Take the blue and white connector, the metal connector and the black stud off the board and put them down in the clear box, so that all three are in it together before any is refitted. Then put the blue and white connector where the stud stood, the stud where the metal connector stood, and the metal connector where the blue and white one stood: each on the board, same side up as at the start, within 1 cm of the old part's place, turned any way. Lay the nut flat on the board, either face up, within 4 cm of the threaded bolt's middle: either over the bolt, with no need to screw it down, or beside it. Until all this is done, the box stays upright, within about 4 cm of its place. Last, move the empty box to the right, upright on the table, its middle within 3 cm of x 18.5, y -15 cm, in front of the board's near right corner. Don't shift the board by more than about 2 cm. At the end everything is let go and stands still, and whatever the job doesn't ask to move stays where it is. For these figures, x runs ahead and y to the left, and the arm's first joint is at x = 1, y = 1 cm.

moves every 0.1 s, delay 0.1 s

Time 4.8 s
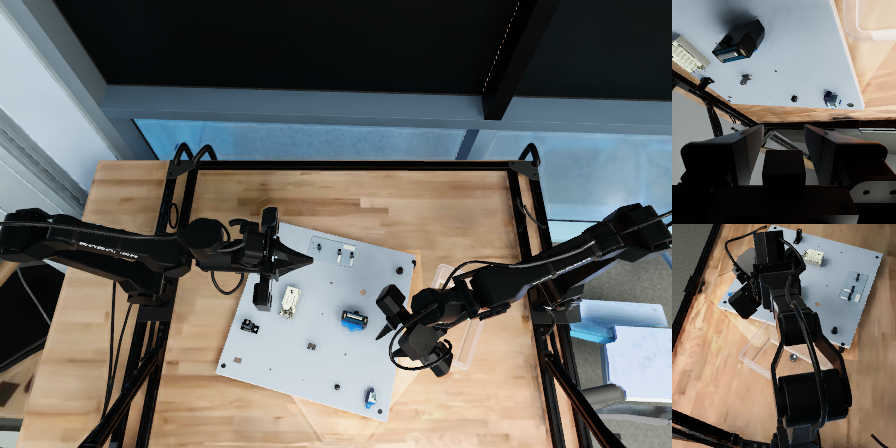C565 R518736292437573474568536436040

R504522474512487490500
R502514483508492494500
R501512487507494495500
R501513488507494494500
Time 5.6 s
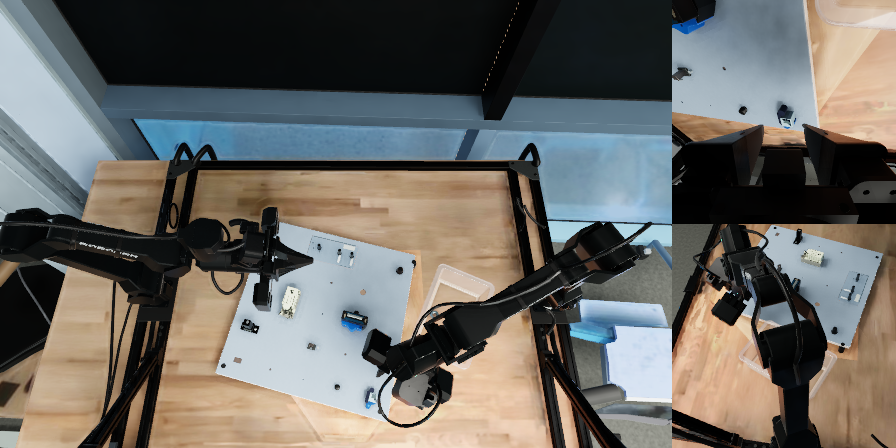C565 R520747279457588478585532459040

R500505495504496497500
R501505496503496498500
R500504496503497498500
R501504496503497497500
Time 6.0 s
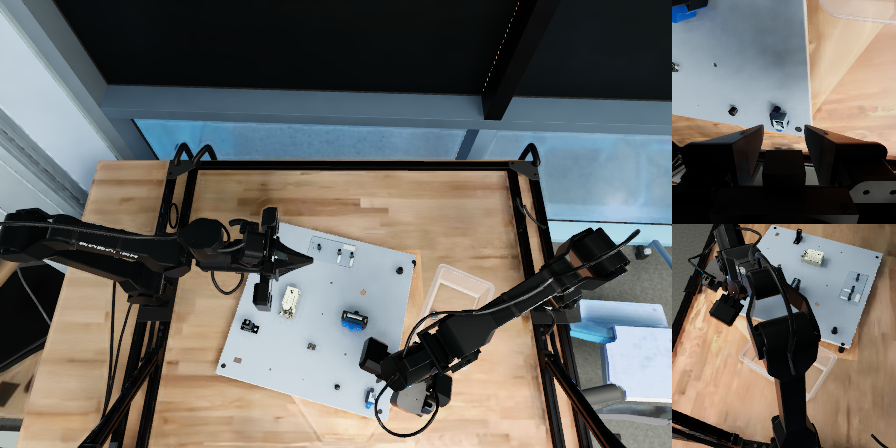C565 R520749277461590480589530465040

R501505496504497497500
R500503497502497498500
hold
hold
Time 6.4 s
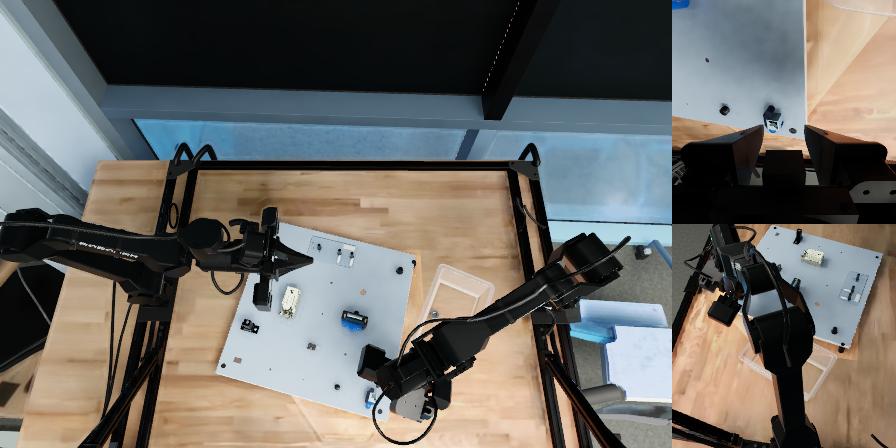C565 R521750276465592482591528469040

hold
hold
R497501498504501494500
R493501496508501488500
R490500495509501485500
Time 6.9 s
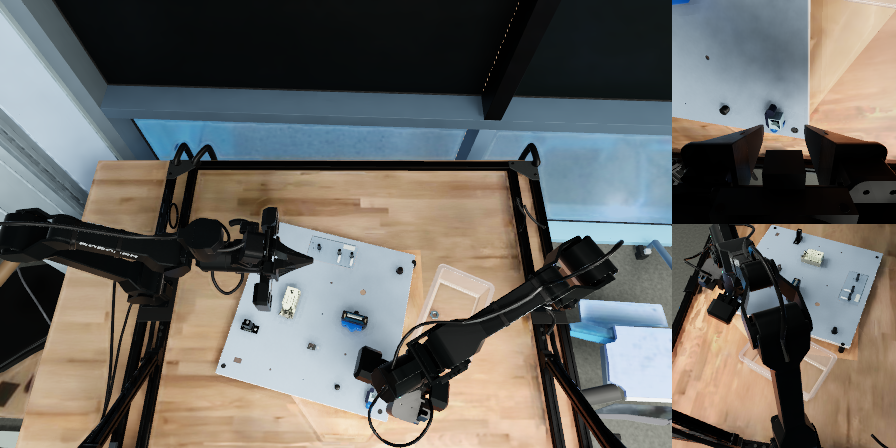C565 R519750275472595486593522470040

R492502496509501485500
R491503496509501485500
R491505496509501485500
R492508496507501488500
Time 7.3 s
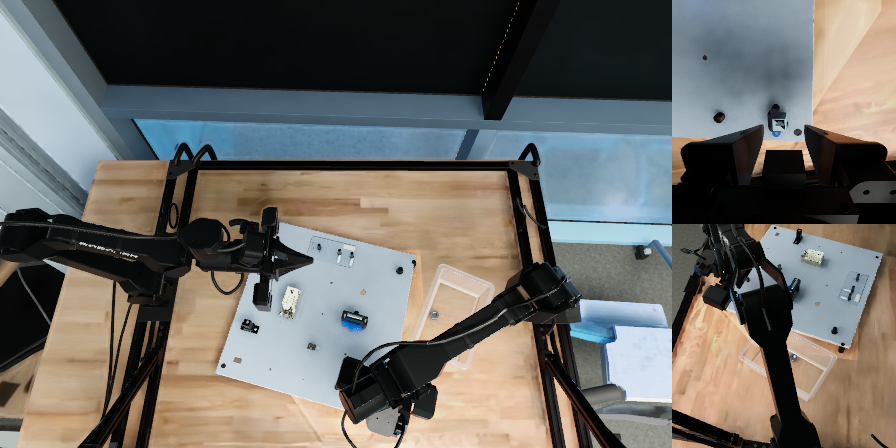C565 R516752274494600498595506470040

R492511497504501492500
R496513498502501496500
R498513499
R500510500
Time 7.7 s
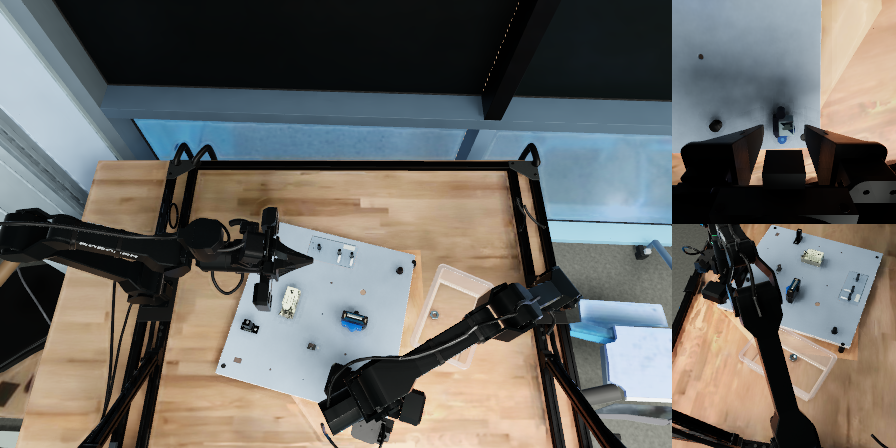C565 R514756273501600502595500469040

R500507500
R500503500500500500469
R500501499500500500469
R500500500500500500480
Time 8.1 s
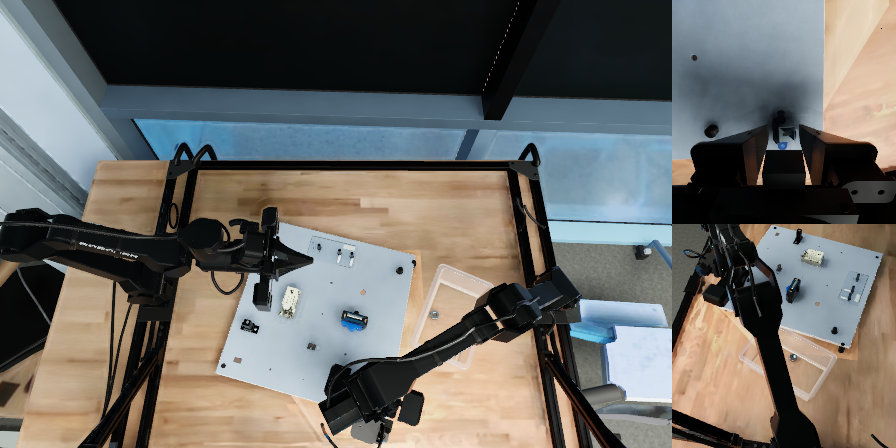C565 R514758273501600502595500469023

R500500500500499500487
R501500500500500500487
R500500500500500501487
R501495500
R500489500
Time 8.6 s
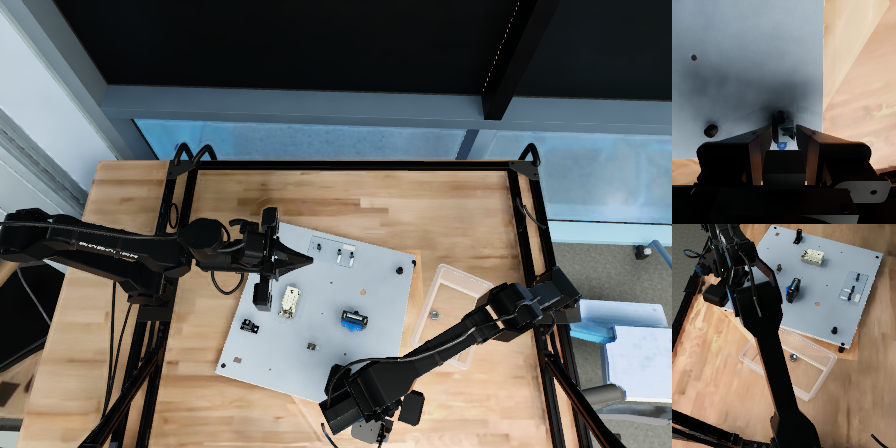C565 R514758273501600502595500469023

R500480500
R500471500
R501482501
R500493500
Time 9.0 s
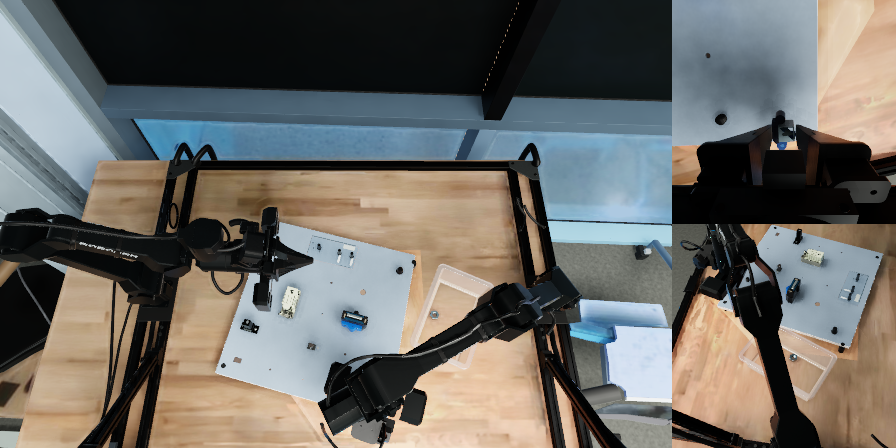C565 R514749273500600501595500469023

hold
hold
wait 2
R506499505500508500490
R512499511500516499490
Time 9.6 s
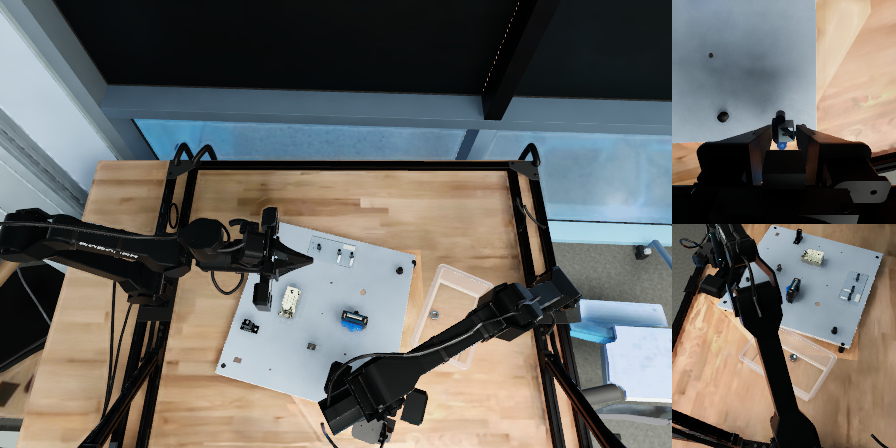C565 R515750274501600502594500467023

R518499517499520500490
R521499520499520500490
R522499521500519500490
R522498520500519500490
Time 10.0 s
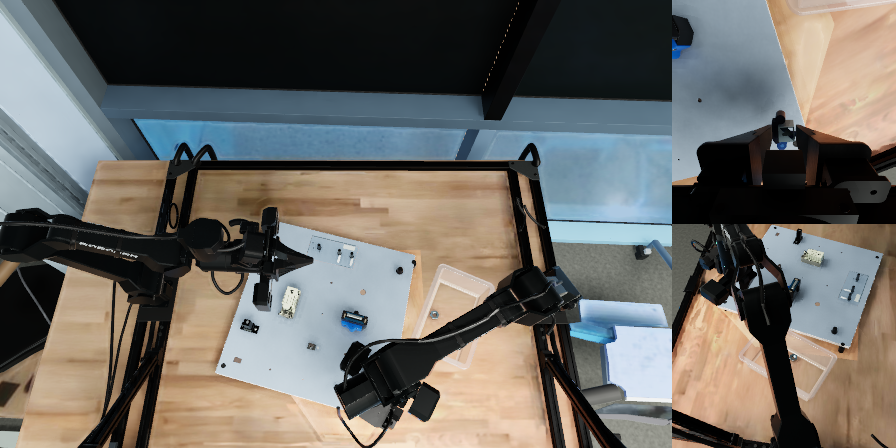C565 R523749280501600502582500442023

R522498520500520500490
R522497520499520500490
R522498520499520500490
R523498520499519500490
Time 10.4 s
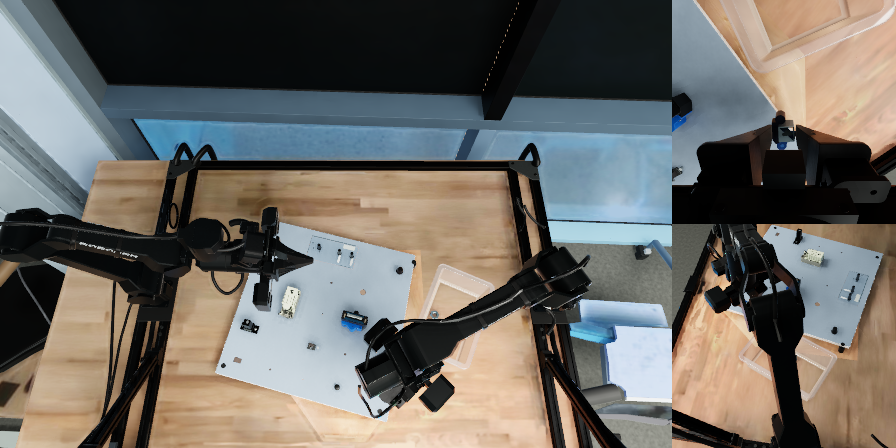C565 R532747288501600502563501422023

R523498520499519500490
R523498520499519500490
R522499520500520499490
R522498519500520499490
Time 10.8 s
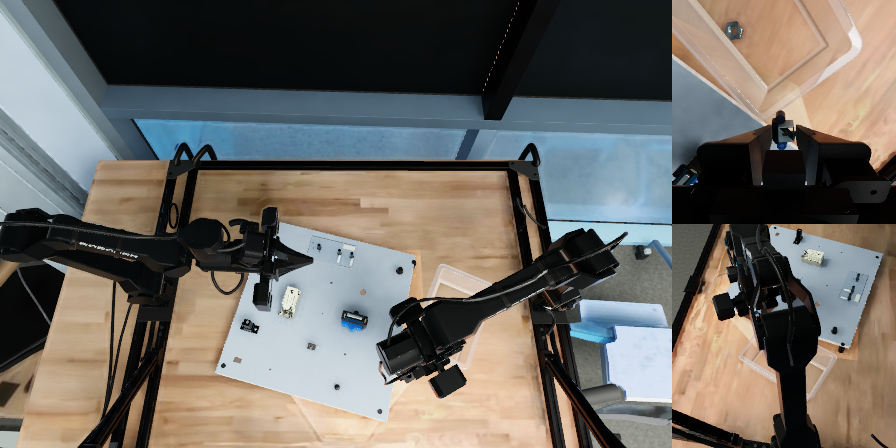C565 R541746296501600501540501408023

R522498519499520500490
R523500520499519500490
R523502521500519500490
R523503520500519500490
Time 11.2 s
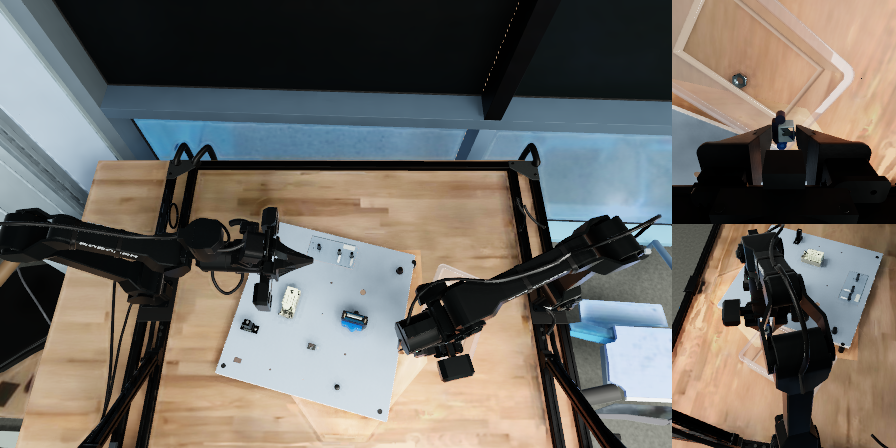C565 R550746303501600501514501401023

R522506520499520500490
R521508520499520500490
R520512518500520500490
R519516516500519500490
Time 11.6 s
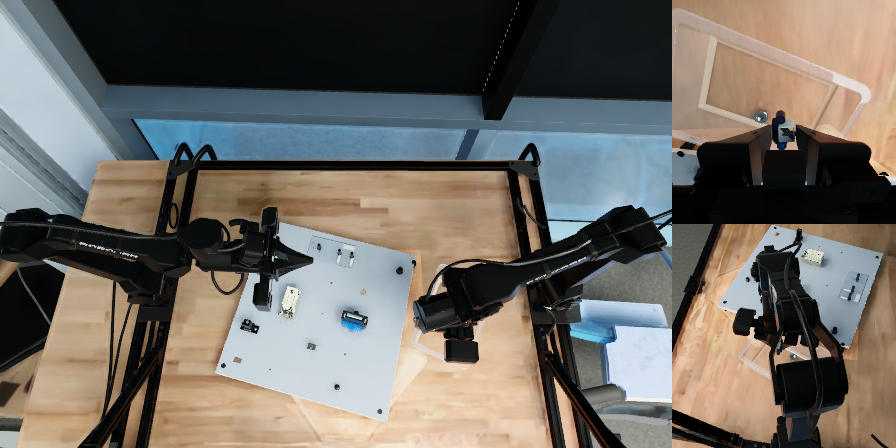C565 R559748311501600501486501401023

R515521513499519500490
R511523511499518500490
R507515506500512500490
R504513503500507500490
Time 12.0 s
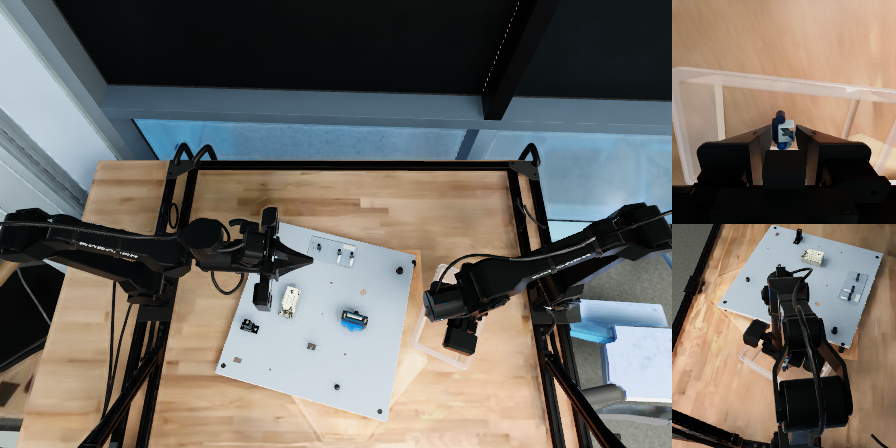C565 R564756315501600501463501407023

R501514501500504501490
R502515501500503500490
R501512501500503500490
R501509501
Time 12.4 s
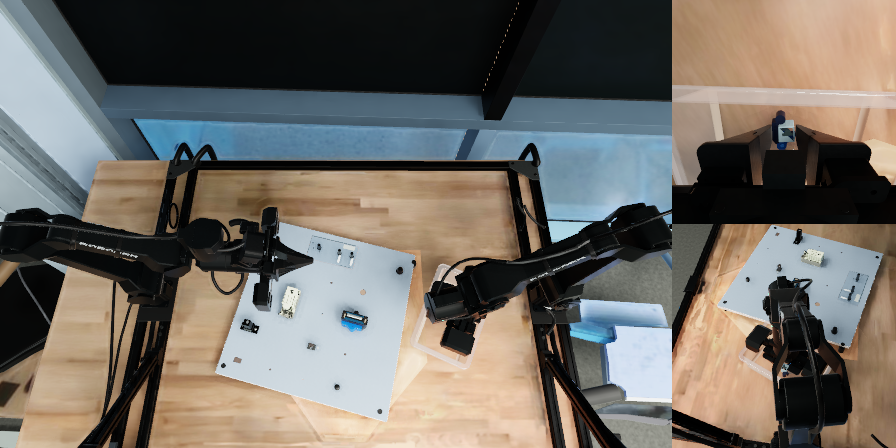C565 R565761315501600501460501408023

R501507501
R501507501
R501507500
R500507500
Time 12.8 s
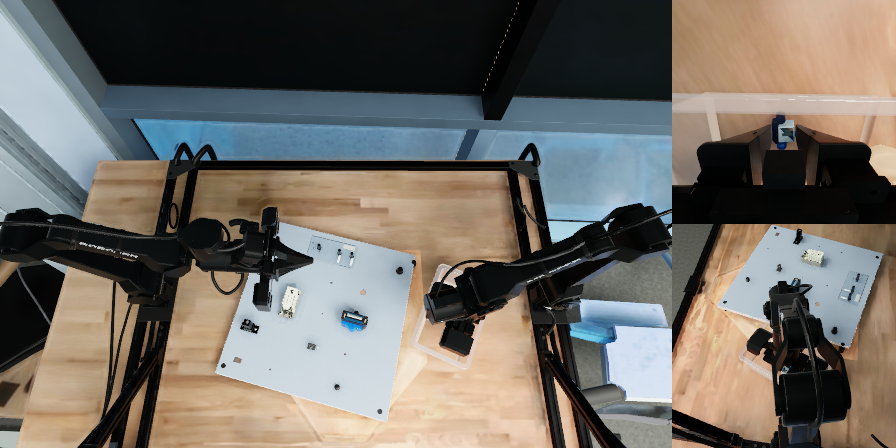C565 R565764315500600501459501409023

R500506500
R500504501
R501502501
hold
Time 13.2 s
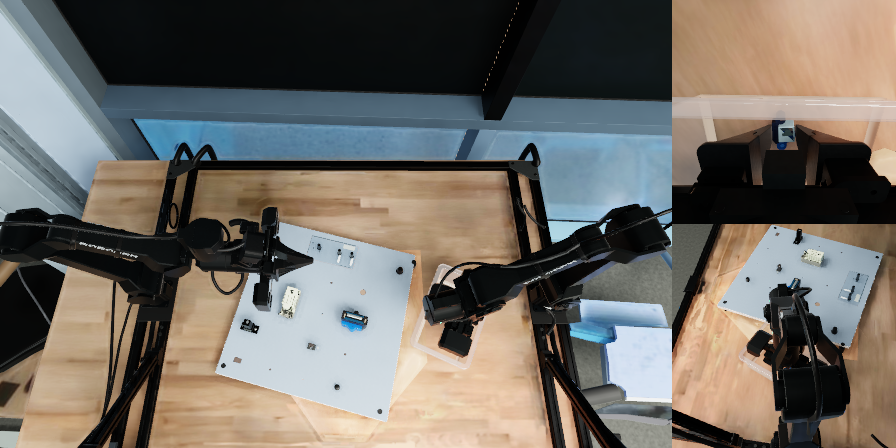C565 R565765315500600501459501409023

hold
hold
R501501500500500500514
R501500500500500500510
R500500500500500499507
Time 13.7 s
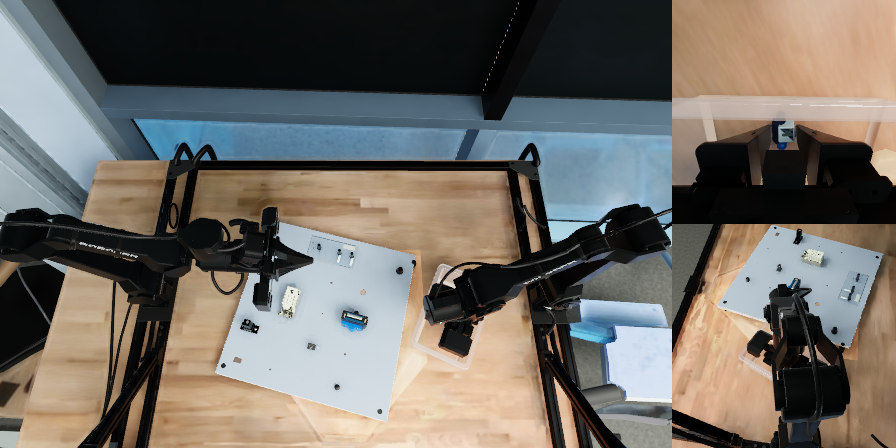C565 R565766315501600501459501409032

hold
hold
hold
R500492500
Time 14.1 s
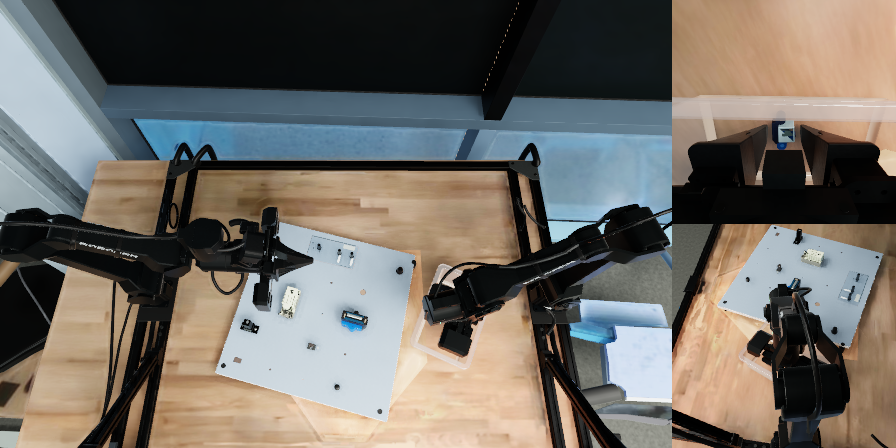C565 R565765315501600501459501409032

R501483501
R495474499500500502500
R491469499501500503500
R482470497501500505500
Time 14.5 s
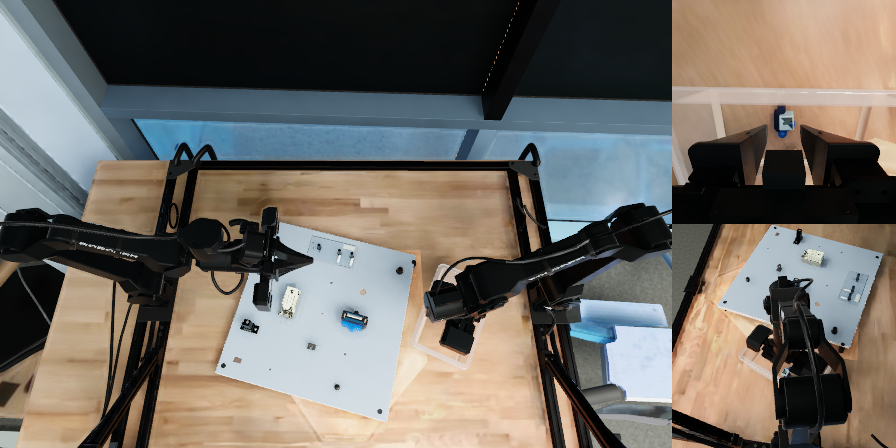C565 R563757315499600501459501409032

R478474496501499504500
R473480495501499504500
R470483496501499504500
R467488495502499504500
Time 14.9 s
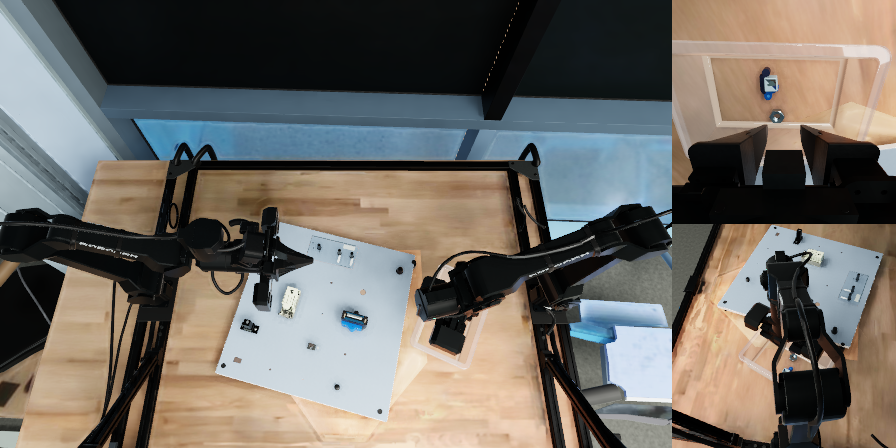C565 R553748314494600503460500408032

R466490495502499504500
R466493495501499504500
R466494495501500504500
R465495494502500504500
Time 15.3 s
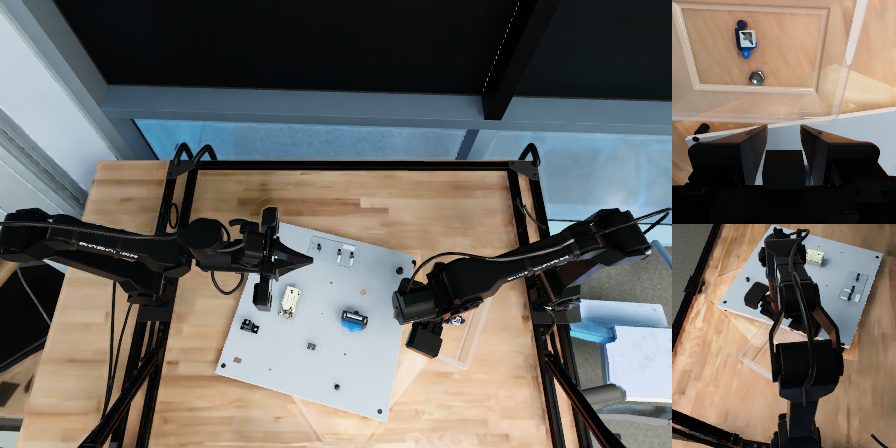C565 R539746312489599505461500408032

R465495494502499504500
R466495495501499504500
R466495494501499504500
R465496494501499503500
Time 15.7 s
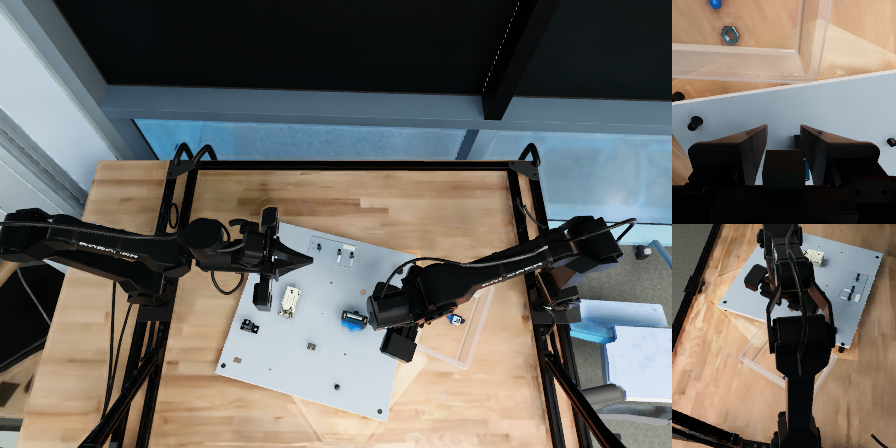C565 R525744310484598507462500407032

R465496495501499503500
R466496495501499504500
R466496494502500504500
R466497494502500504500
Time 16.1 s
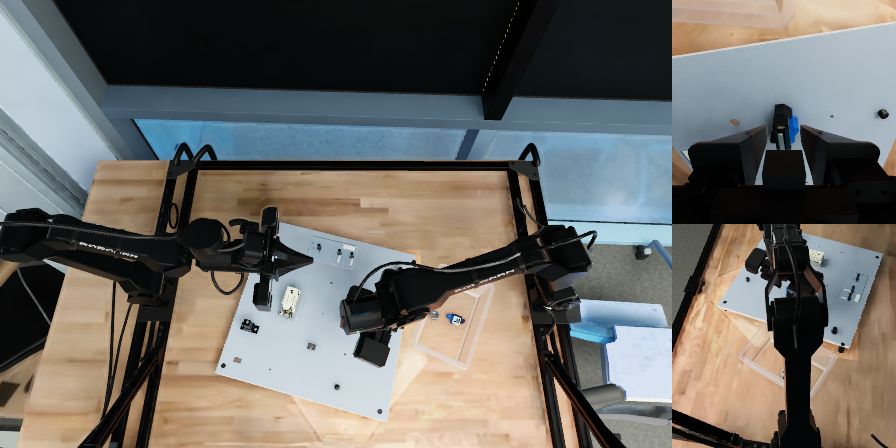C565 R511743309479597508464500407032

R465497495502499504500
R465498495501499504500
R467500496501499504500
R479502498
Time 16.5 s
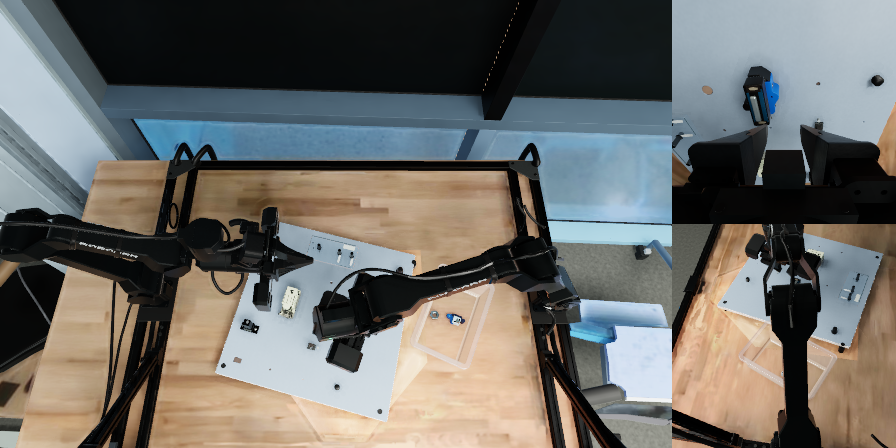C565 R498743307474596510465500406032

R484504499
R484504498501500502500
R483504499
R486505499501499502500
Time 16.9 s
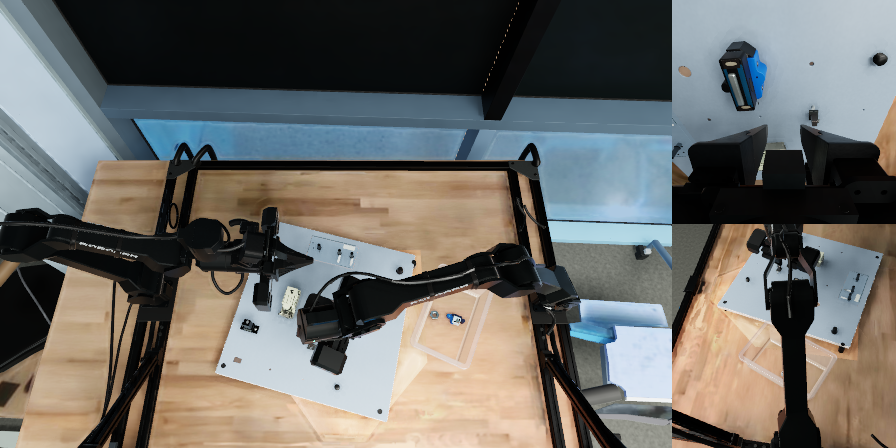C565 R491746307473596511465501406032

R491502499
R495505501
R495505500
R495505501500500501500
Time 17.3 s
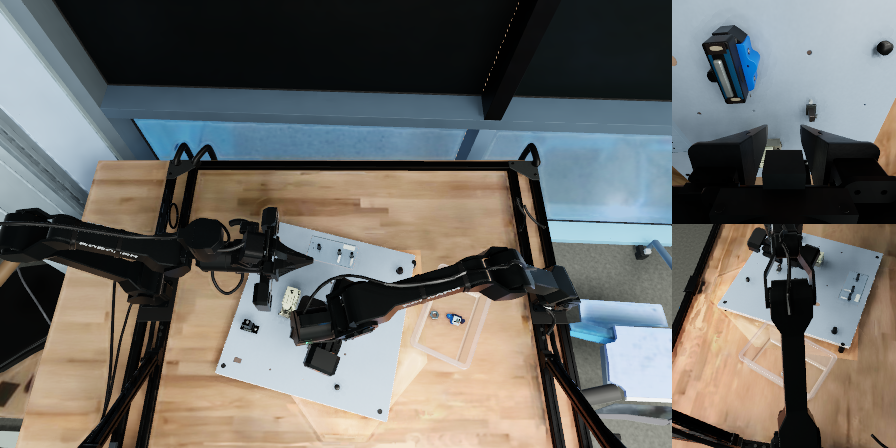C565 R489748307472595511466501406032

R496505501
R496505500501500502500
R496504501
R496504501
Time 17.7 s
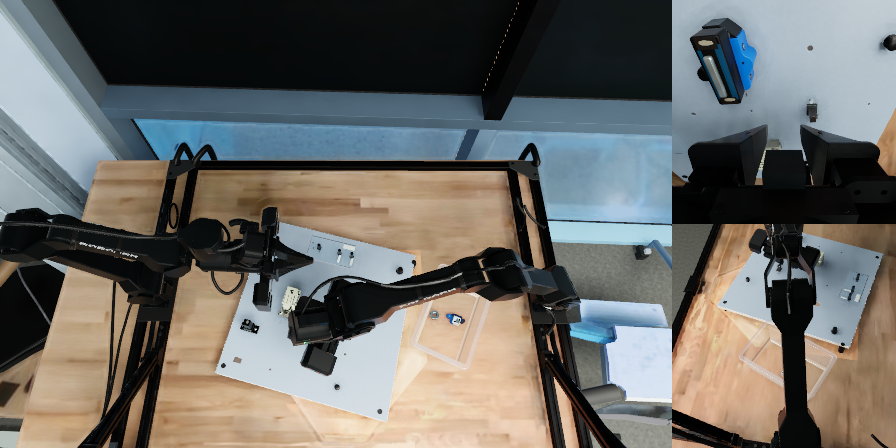C565 R487749307469594512466501406032

R498502501
hold
hold
hold
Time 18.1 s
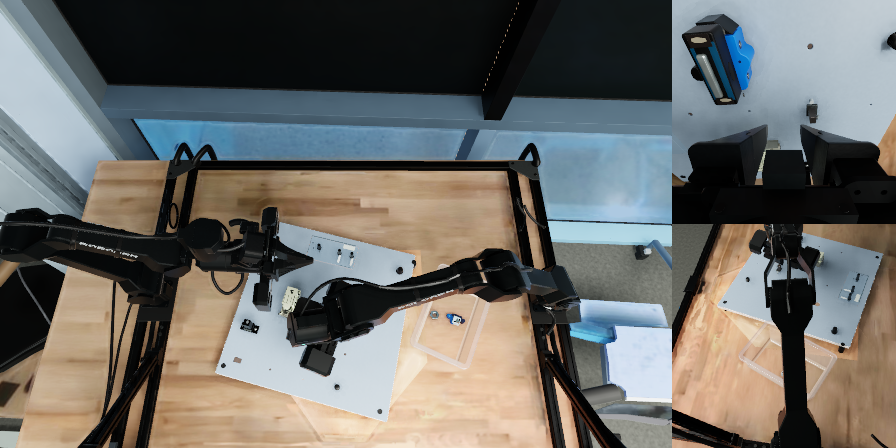C565 R486750307470595512466501406032

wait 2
R498500491
R496501482
R494506479
R492512480500501500500
R492515489
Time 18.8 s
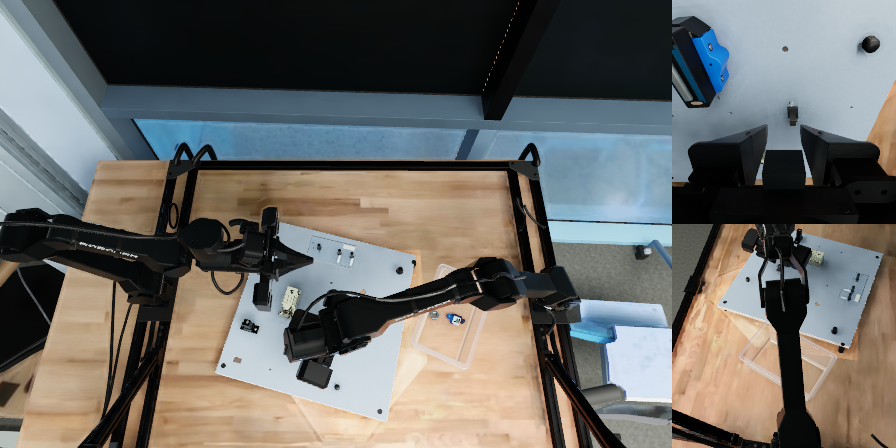C565 R484753300469594512466501406032

R493514497
R496511500
R497508501
R499504500500500500468
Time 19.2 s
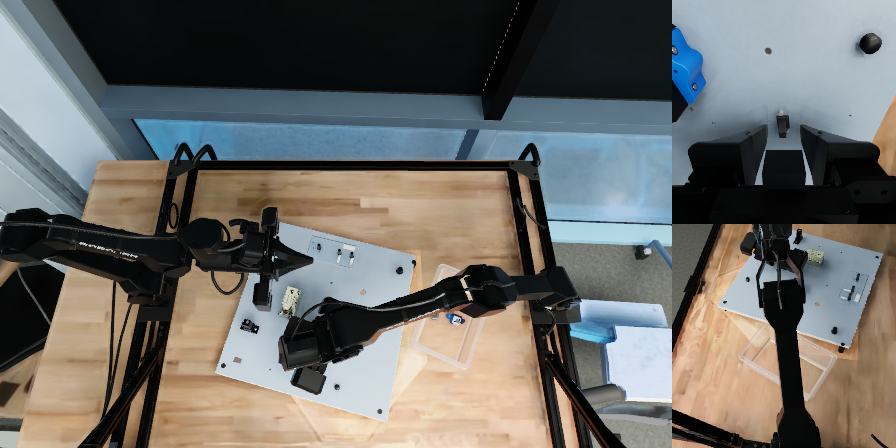C565 R482757300470594513465501406032

R499501499500500500468
R500501500500500500480
R500500500500500500489
R501501499500500500489
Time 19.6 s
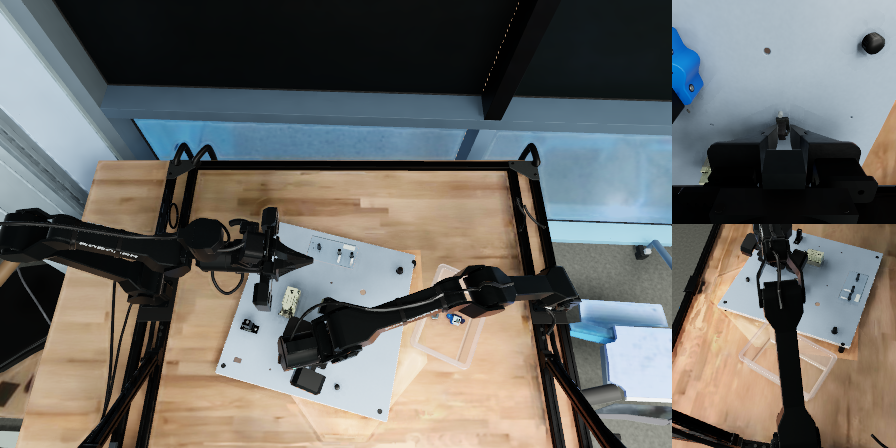C565 R482757300469594513465501406011

R500500500500500500489
R503495500
R504490499
R508481498
R510472497
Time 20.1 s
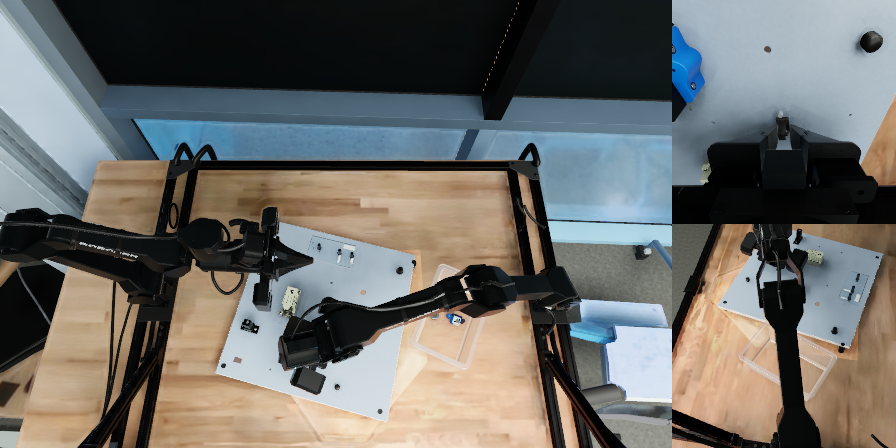C565 R483754299470595513465502406011

R508482497
R502494499
hold
hold
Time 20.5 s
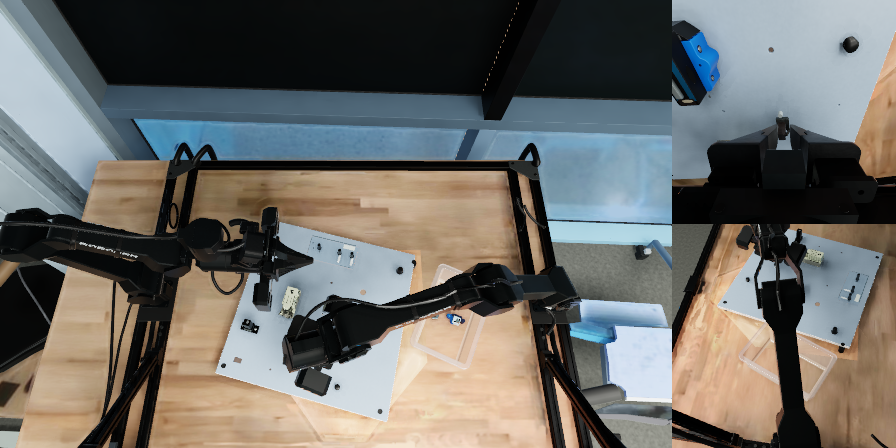C565 R485749298469594513465501406011

hold
R505494501
R511488502
R521486505500501500490
R527488509
R532493513499501499490
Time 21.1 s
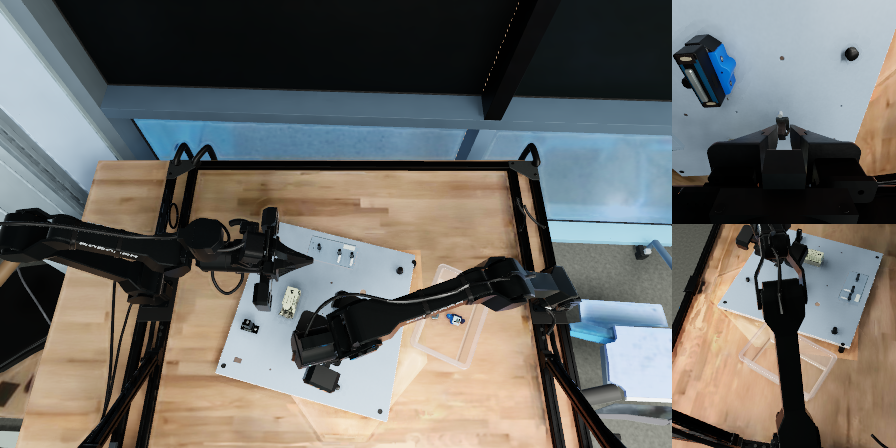C565 R492744300470594513464502407011

R532495513
R532497515
R532498514500501499490
R532499515
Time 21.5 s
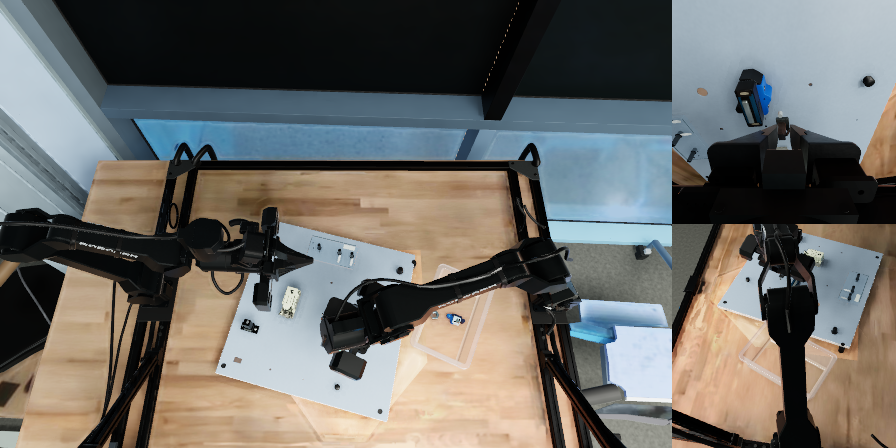C565 R505742305471595513463501407011

R532498515
R532497515
R532498515500501500490
R532498514
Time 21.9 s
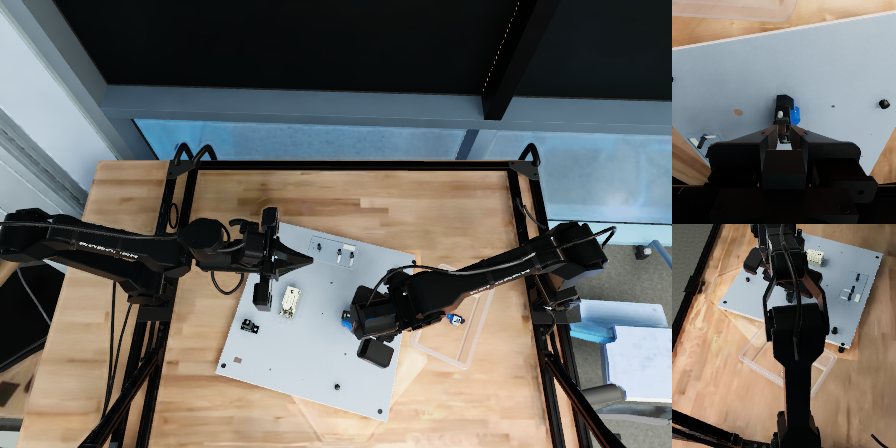C565 R518741311471595513463501407011

R532498514
R532498514500501499490
R532498515
R532498515
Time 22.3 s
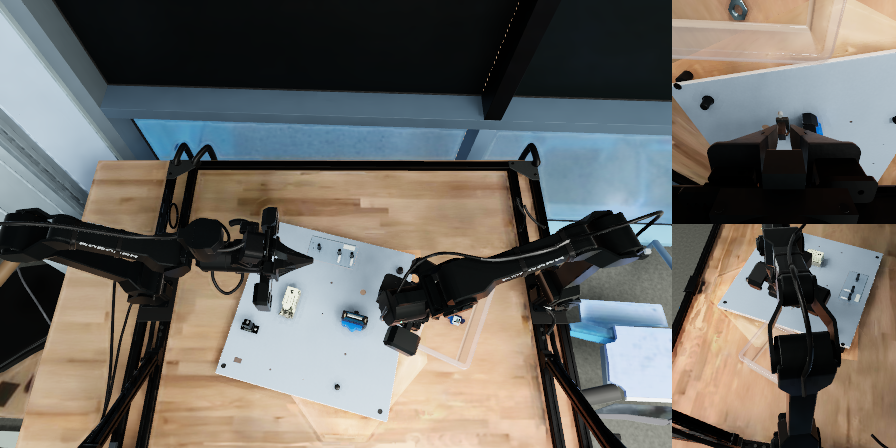C565 R531740316472595513461501408011

R532499514
R532502514500501500490
R532505514
R531509514
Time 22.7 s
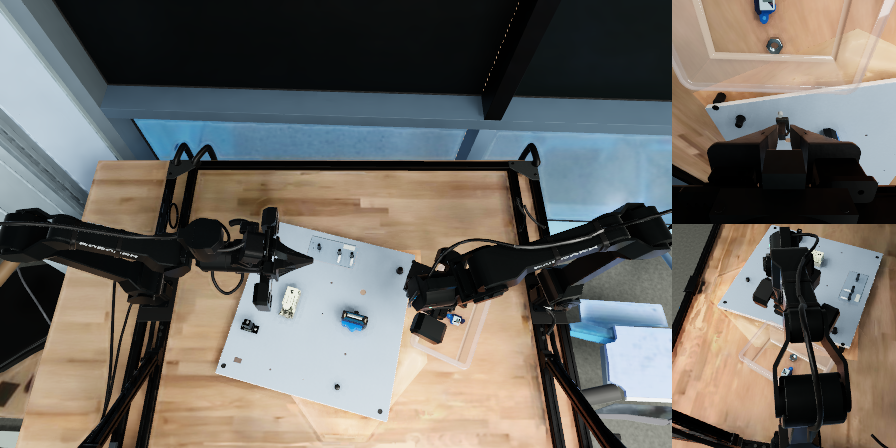C565 R544740321472595513460501408011

R530512514500501499490
R526519512
R523524510
R517529508
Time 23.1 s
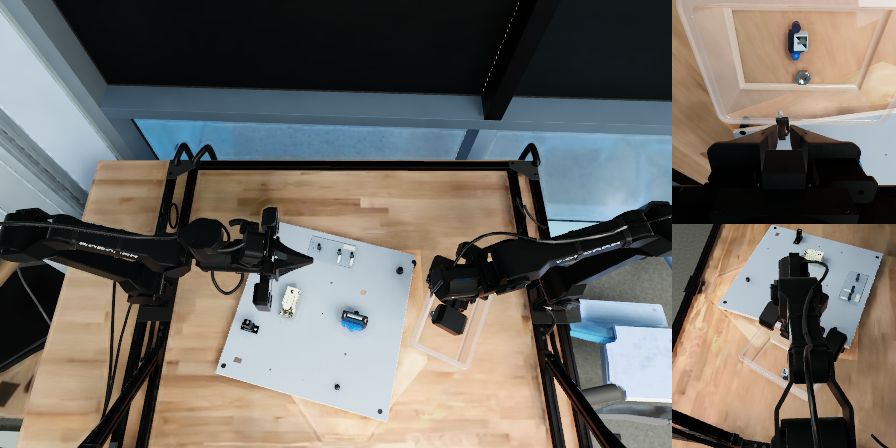C565 R555747326473595514459501409011

R512528506
R506519503499501500490
R503515501
R502516500
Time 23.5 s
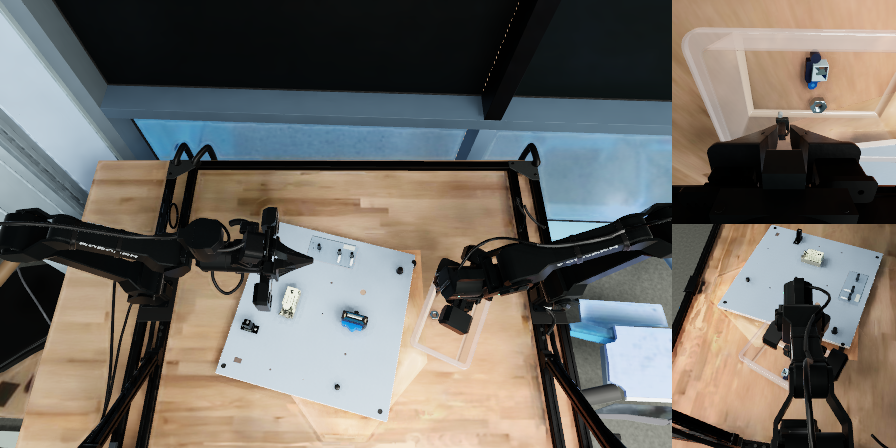C565 R558755328472595513459501409011

R502516500
R501513500
R501510500
R500508500
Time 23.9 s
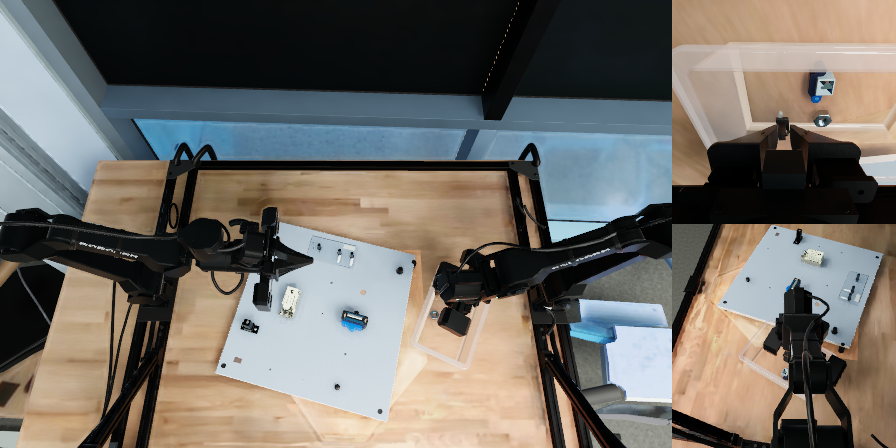C565 R559761328472595513459501409011

R500507500
R500506500
R501506500
R500506500
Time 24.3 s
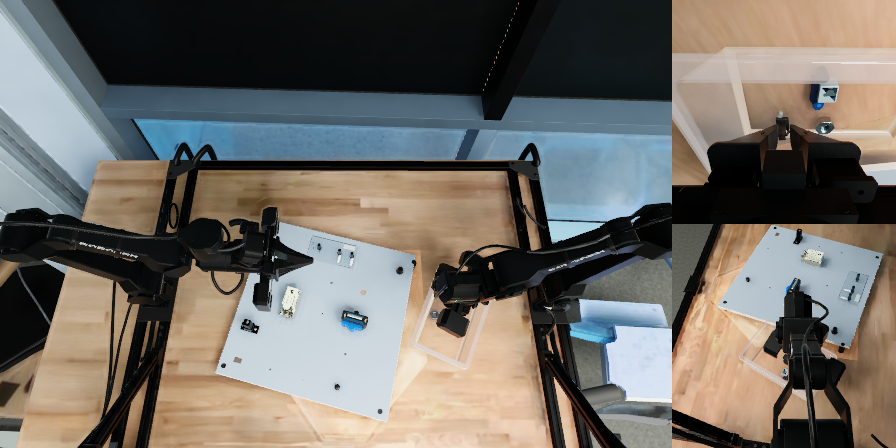C565 R559763328472595513458501409011

R500505500
R499502500
hold
hold
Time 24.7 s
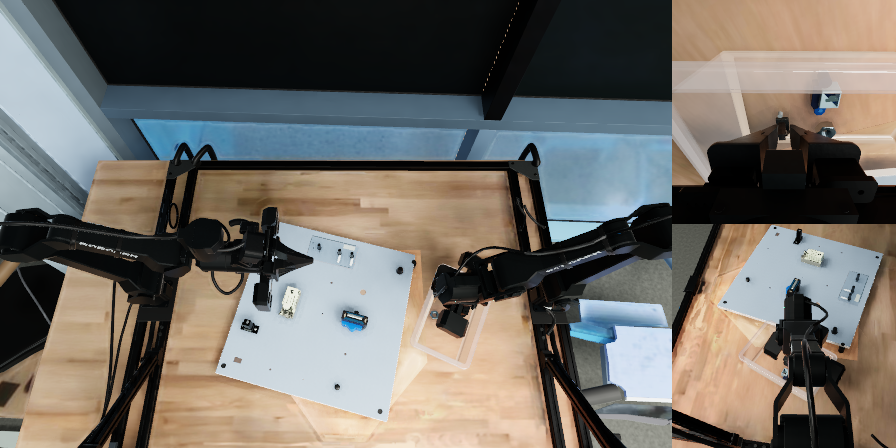C565 R559764328473595513458501409011

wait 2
R500499499500500500514
R501500500500500499510
R500500500500500500508
hold
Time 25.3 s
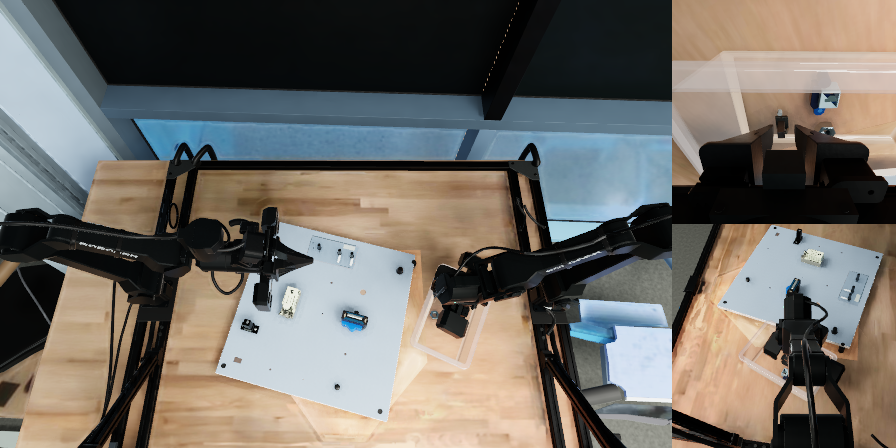C565 R559764328473595513458501409021

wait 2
R501492500
R501483501
R499473501499500499500
R497468501498500498500
